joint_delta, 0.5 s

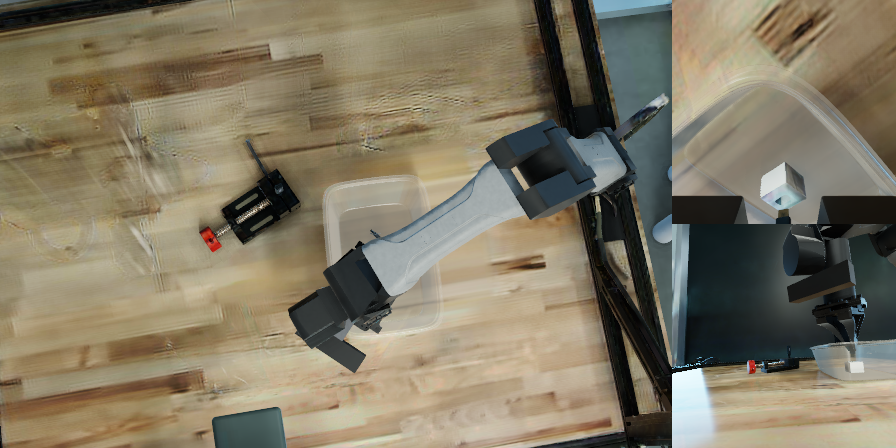R joints 21 120 94 -72 6 -26, 317 80 60, -10 -16 -98, 73 -68 3, 8. Camera 428 317 1558, -3 -19 -98, -99 16 0

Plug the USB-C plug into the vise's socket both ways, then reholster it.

R535466441542528330492
